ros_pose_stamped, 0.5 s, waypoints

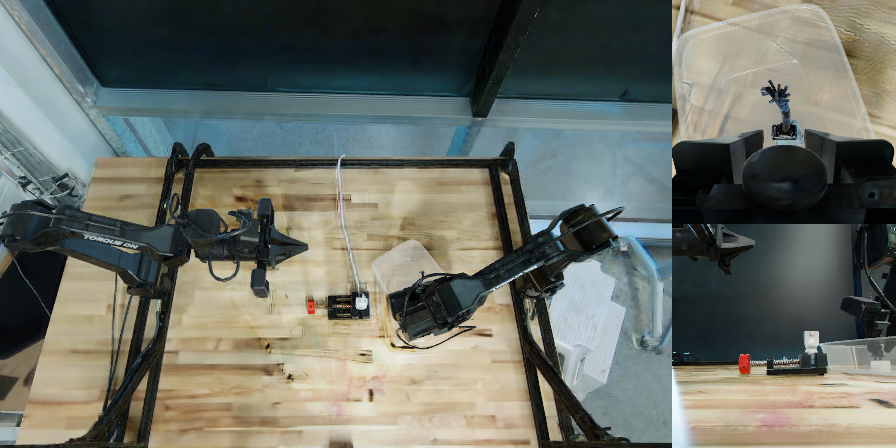R 277 17 52, 14 -48 -87, -96 -28 1, 37. Camera 484 327 1049, -1 -44 -90, -100 0 1
pose: {position: {x: 0.2768, y: 0.0168, z: 0.0524}, orientation: {x: 0.774, y: -0.577, z: 0.206, w: 0.158}}
gripper: {position: 0.0368}

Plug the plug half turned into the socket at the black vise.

pose: {position: {x: 0.2770, y: 0.0151, z: 0.0485}, orientation: {x: 0.774, y: -0.577, z: 0.206, w: 0.158}}
gripper: {position: 0.0000}
